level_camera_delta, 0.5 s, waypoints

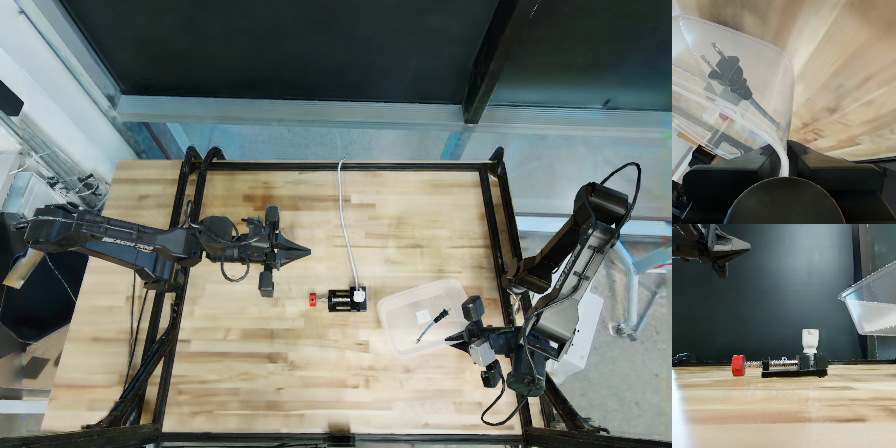R 261 918 129, -74 67 9, 28 42 -86, 4. Camera 1029, 0 91 42, 100 0 0

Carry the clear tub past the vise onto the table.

R404492442501490499496
